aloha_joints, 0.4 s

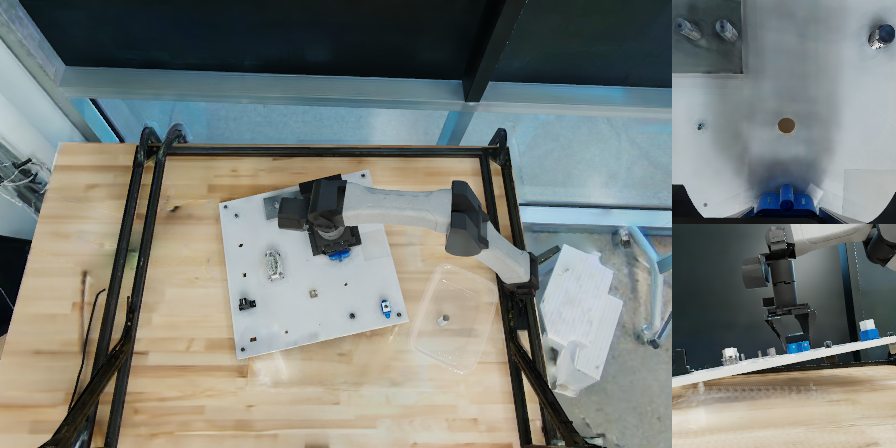R joints -8 134 126 -84 15 70, 423 -63 83, -7 -25 -97, -97 -20 13, 53. Camera 449 296 1067, -2 -40 -92, -100 0 2
[-0.138, 2.332, 2.197, -1.474, 0.263, 1.217, 0.72]

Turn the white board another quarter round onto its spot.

[-0.160, 2.357, 2.180, -1.283, 0.225, 0.739, 0.18]
